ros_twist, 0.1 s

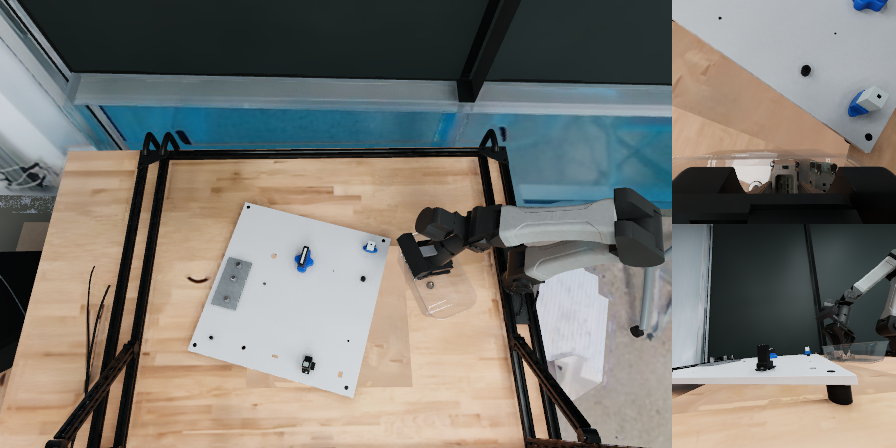R 221 -27 33, 47 18 -87, 35 -94 0, 30. Camera 447 301 1057, -1 -40 -92, -100 1 1

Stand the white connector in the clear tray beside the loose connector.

twist: {linear: {x: -0.004, y: 0.003, z: -0.007}, angular: {x: -0.02, y: 0.02, z: -0.05}}
gripper: {position: 0.020}
